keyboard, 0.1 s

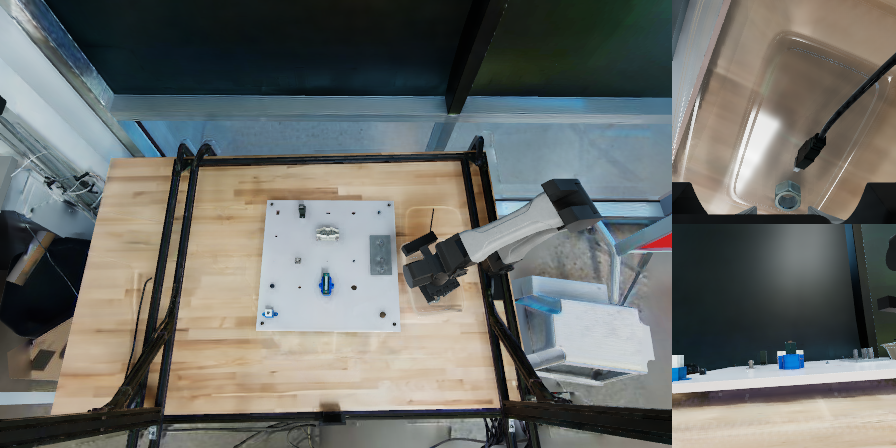R 263 1045 226, -2 100 0, 89 2 46, 44. Camera 1078, -1 92 39, 100 1 0

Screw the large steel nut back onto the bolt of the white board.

> f1 w1 x1
